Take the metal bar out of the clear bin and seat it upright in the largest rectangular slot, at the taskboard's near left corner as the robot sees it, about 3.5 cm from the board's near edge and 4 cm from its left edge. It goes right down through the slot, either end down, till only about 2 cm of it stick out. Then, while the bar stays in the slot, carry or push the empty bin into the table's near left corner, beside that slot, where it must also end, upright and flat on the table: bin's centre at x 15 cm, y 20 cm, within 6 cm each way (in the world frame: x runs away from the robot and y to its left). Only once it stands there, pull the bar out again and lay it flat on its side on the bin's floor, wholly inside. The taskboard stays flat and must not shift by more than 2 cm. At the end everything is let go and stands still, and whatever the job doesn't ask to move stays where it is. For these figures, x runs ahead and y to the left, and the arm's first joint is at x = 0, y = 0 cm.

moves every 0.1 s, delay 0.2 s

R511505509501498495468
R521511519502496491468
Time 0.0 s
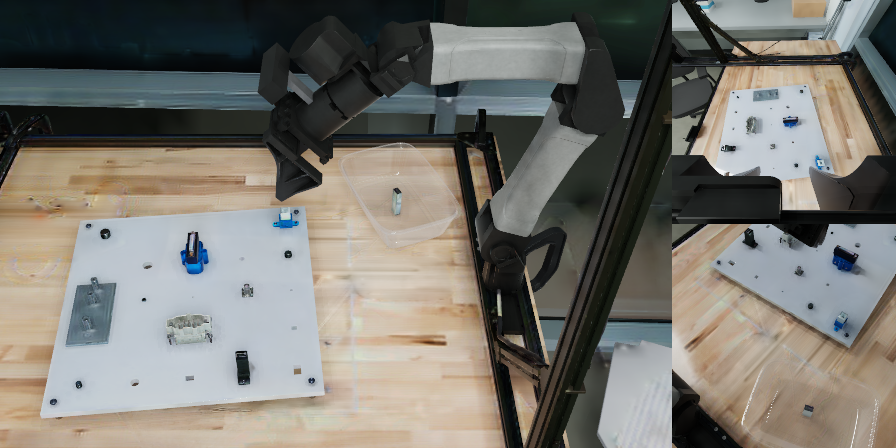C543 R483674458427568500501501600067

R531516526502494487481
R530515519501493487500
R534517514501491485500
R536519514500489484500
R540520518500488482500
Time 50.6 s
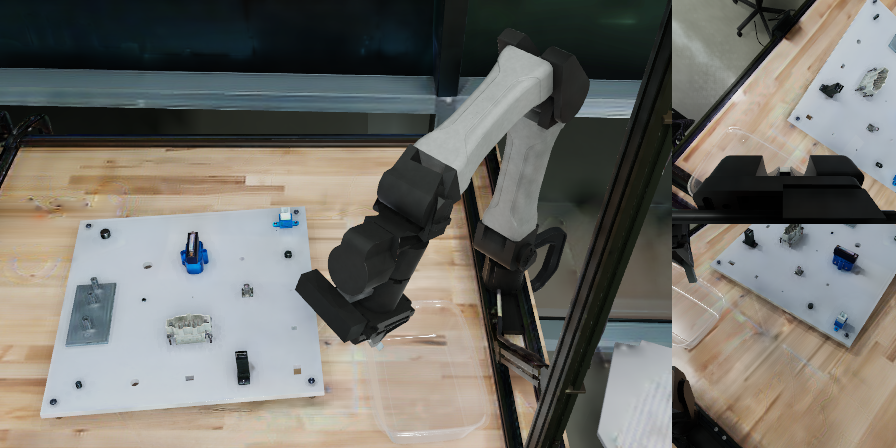C543 R518703409474596489430489570014

R532514500510478487500
R526525500510478486500
R522533501511478486500
R521536502511478485500
R516534500508481488500
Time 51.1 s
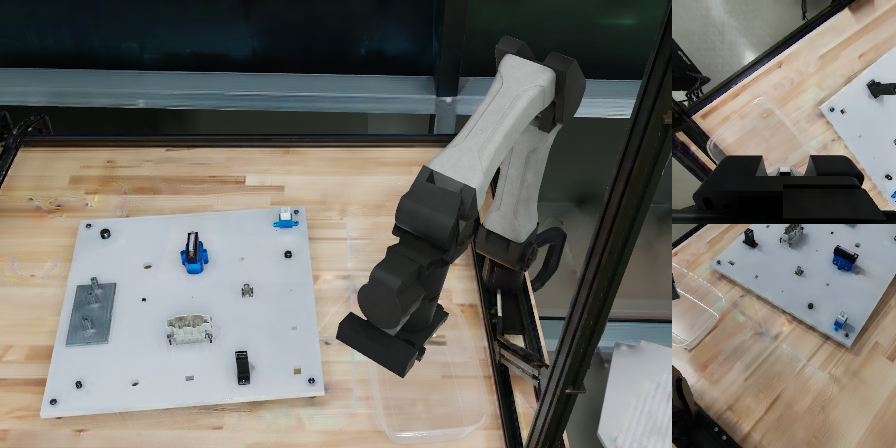C543 R528709409490599495414493551014

R511529498504484491500
R507520497501489495500
R503516494499493498500
R501515492499495499500
R501514493499496500500
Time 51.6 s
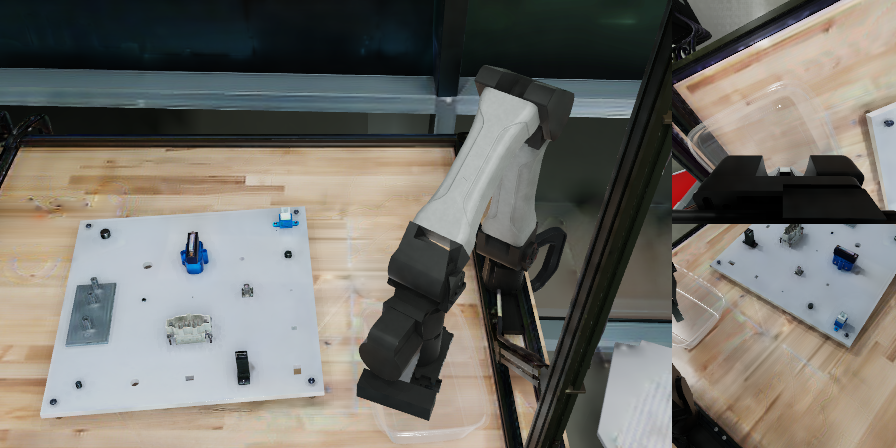C543 R532719410502600503407500536014

R501513493
R501511493
R500509492
R499511491
R499513489
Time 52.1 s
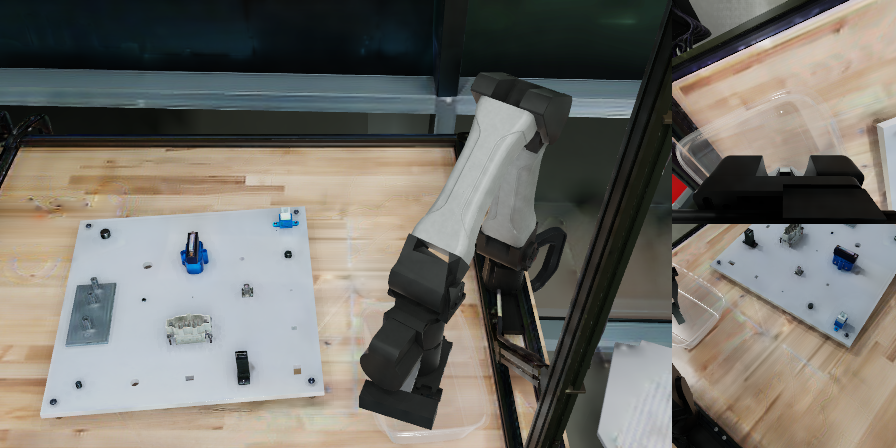C543 R532722409501600503406500535014

R499514490
R499511492
R500507494
R501505495
R501505495
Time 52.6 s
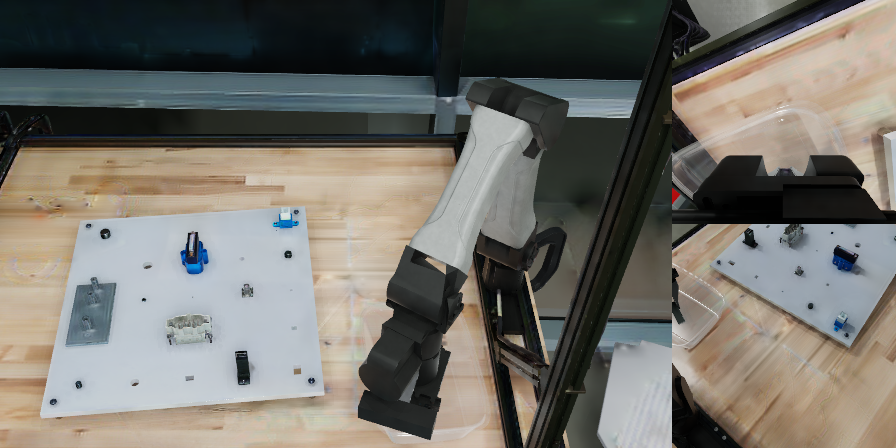C543 R532725408501600502406501534014

R501505495
R501505495
R501504496
R501502497
R500500498
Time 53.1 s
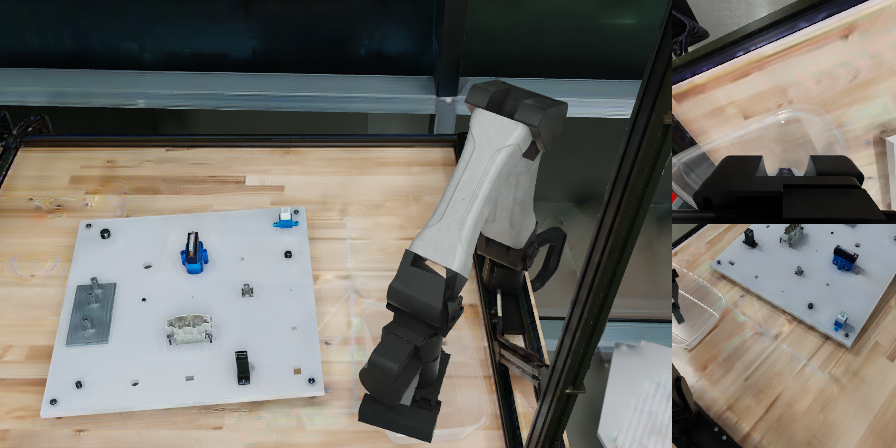C543 R532726407501600503406500533014

R500500498
hold
hold
R500499498
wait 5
R500499498499501499514
R500499498500501500513
R500499500500501500509
R499498502
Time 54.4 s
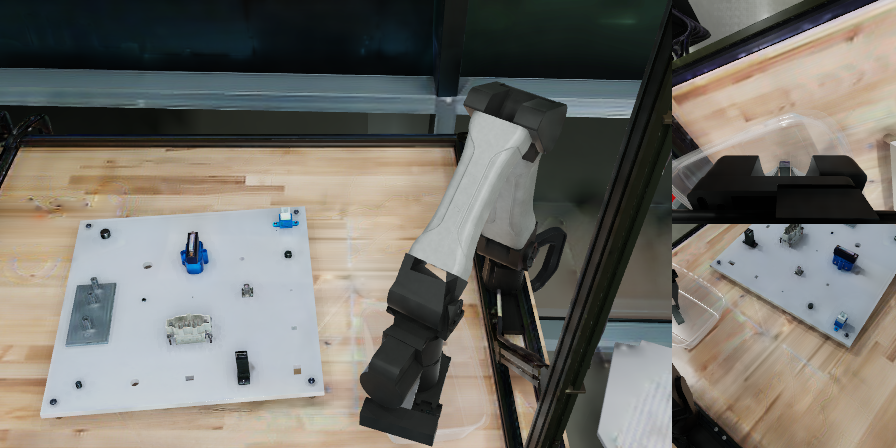C543 R532727406502600502405502533028

R499498504
R499498504
R499498503
R499489504
R499479503
R499465503
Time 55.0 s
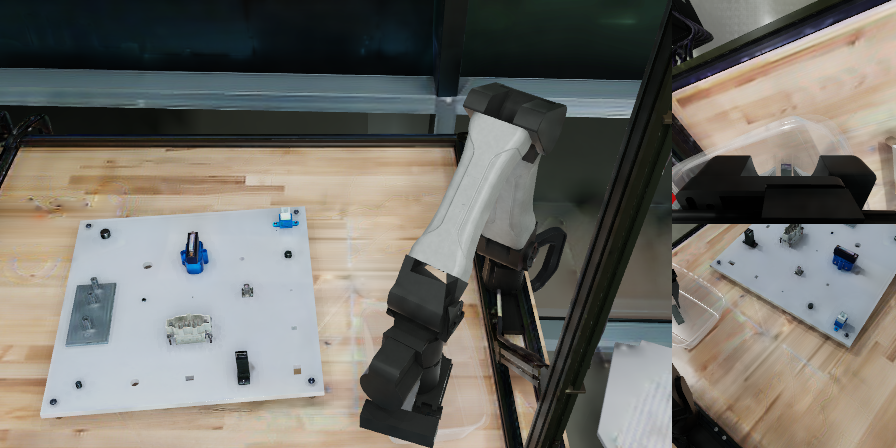C543 R532726406503600502406502533026

R499454503
R500446505
R503443508
R505460511503500499500
R507478513504500498500
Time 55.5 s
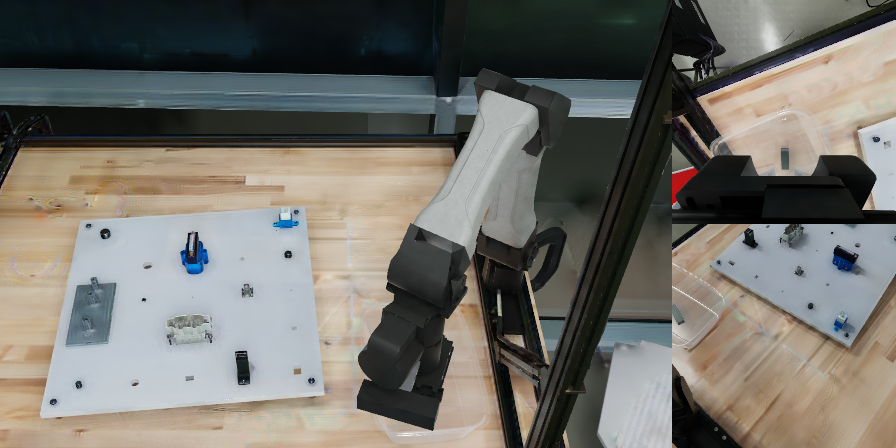C543 R530709403500600498406501533026

R507493514505500498500
R505497511504500498500
R503498508
R502498506
R501499505
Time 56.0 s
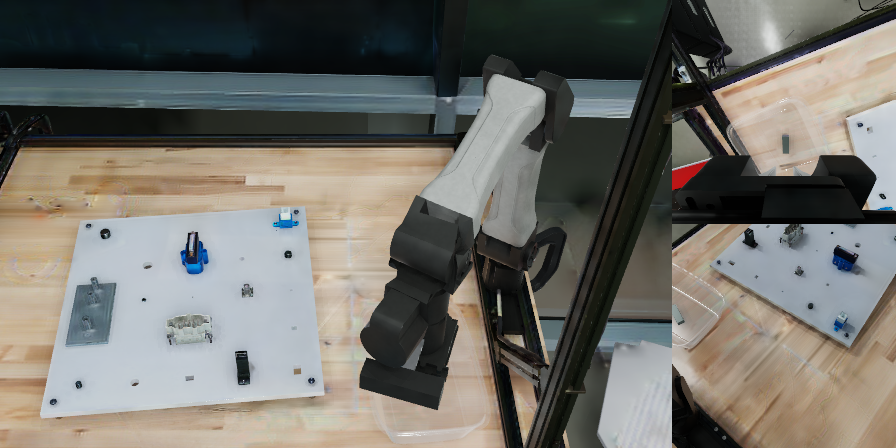C543 R532706405502600501406502533026

R501499503
R500499502
hold
hold
hold
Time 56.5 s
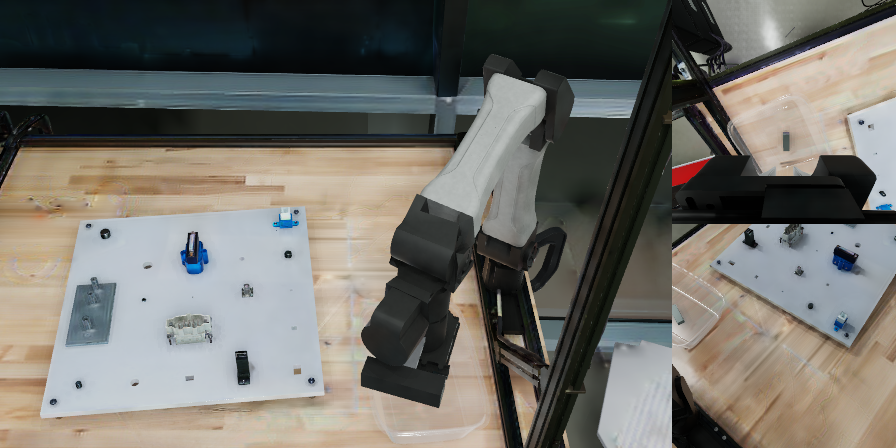C543 R532705405503600502406502533026

hold
hold
hold
hold
hold
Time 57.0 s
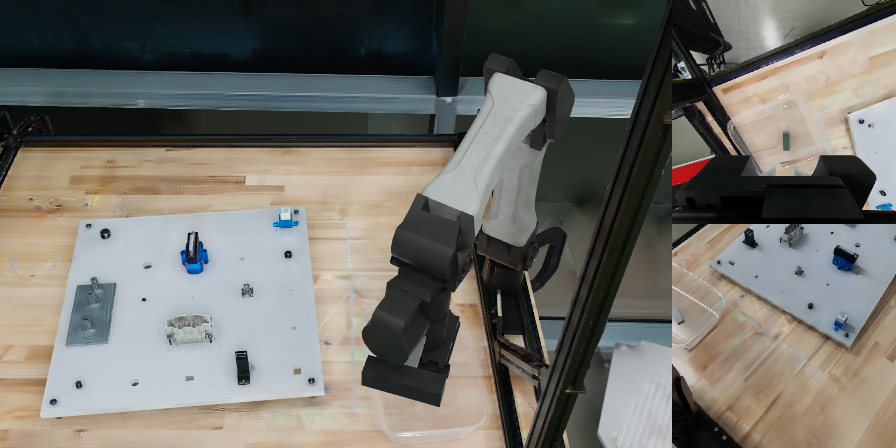C543 R532705406503600502406502533026

hold
hold
hold
hold
hold
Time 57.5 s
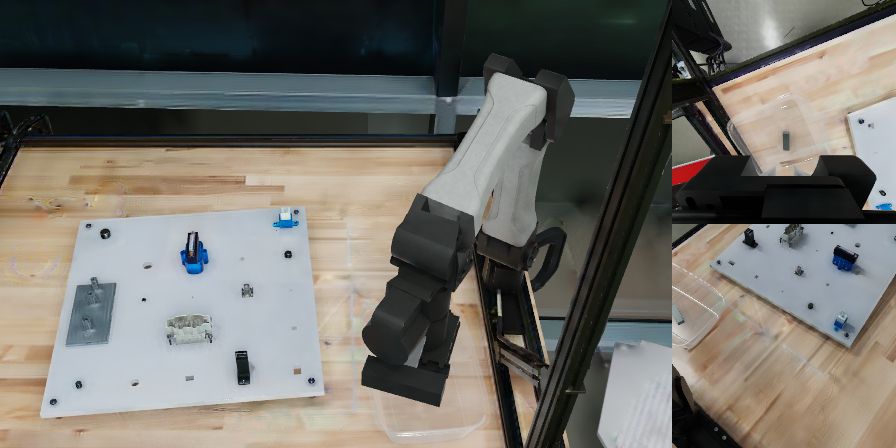C543 R532705406503600502406502533026

hold
hold
hold
hold
hold
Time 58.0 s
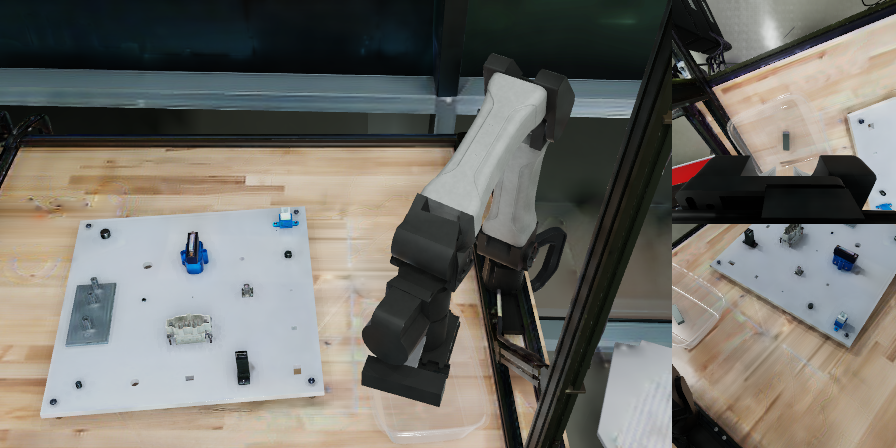C543 R532705406503600502406502533026

done
